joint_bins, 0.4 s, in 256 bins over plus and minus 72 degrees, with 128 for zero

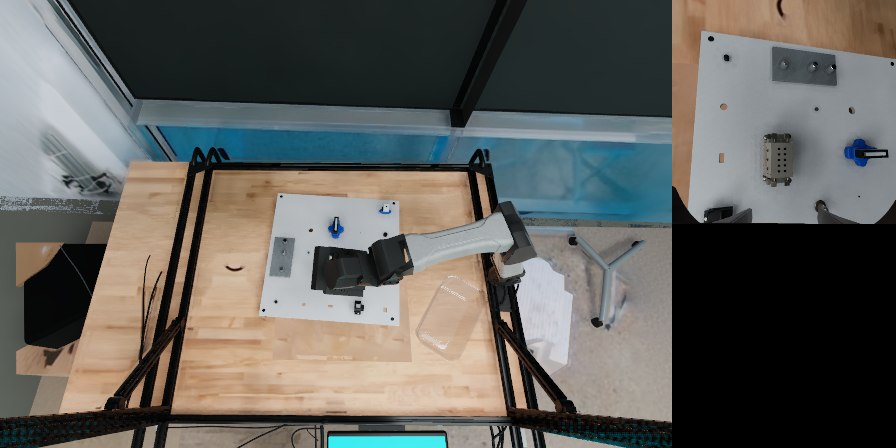R joints 12 113 103 -55 21 8, 436 39 150, 46 -26 -85, -7 -96 26, 56. Camera 466 309 1032, 0 -42 -91, -100 -2 0

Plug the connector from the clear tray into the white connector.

done
